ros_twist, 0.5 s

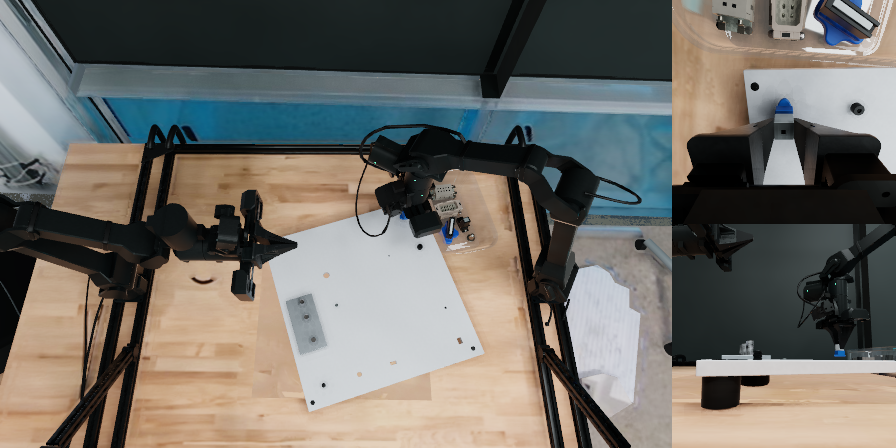R 298 -168 72, -1 0 -100, -30 95 0, 16. Camera 460 311 1030, 1 -42 -91, -100 -1 0

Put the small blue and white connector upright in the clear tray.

twist: {linear: {x: 0.001, y: 0.000, z: 0.073}, angular: {x: 0.00, y: 0.00, z: 0.00}}
gripper: {position: 0.004}
